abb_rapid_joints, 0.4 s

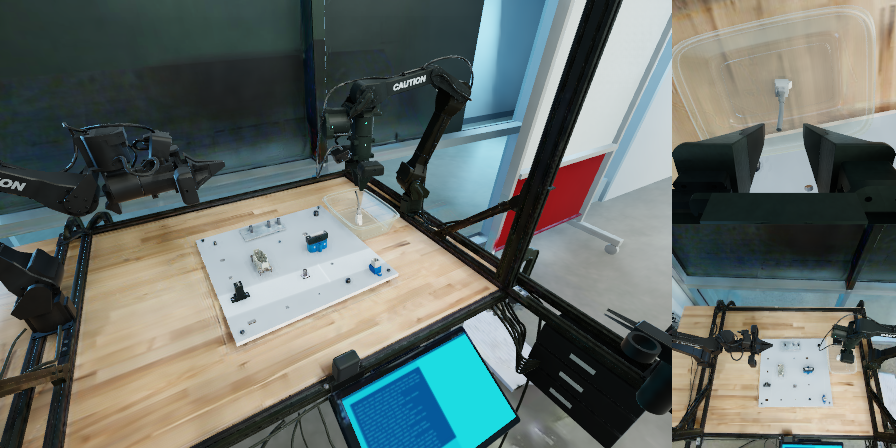R joints -14 68 56 -76 -1 -3, 172 -40 133, 2 2 -100, 19 98 2, 32. Camera 640 670 536, -41 -74 -53, -88 48 0
MoveAbsJ [-13.9,67.6,55.5,-76.4,-1.0,-3.2], vmax, fine, tool0;
g_MoveTo 32.5;

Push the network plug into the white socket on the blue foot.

MoveAbsJ [-13.9,68.0,49.6,-70.7,-0.7,-3.2], vmax, fine, tool0;
g_MoveTo 27.1;
